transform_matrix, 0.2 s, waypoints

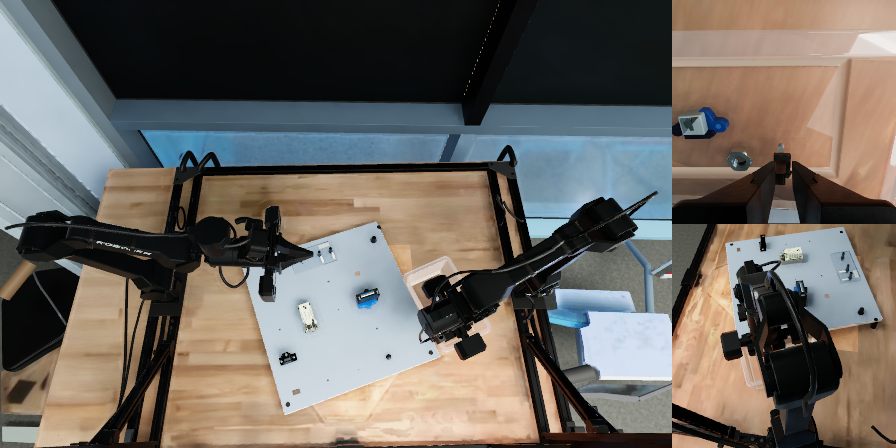R 221 97 39, 6 1 -100, -40 92 -2, 11. Camera 482 327 1047, 0 -44 -90, -100 1 0
matrix: -0.916 -0.397 0.062 0.221 -0.397 0.918 0.008 0.097 -0.060 -0.017 -0.998 0.039; gripper: 0.011

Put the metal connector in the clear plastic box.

matrix: -0.914 -0.400 0.059 0.220 -0.401 0.916 0.007 0.097 -0.057 -0.017 -0.998 0.026; gripper: 0.000
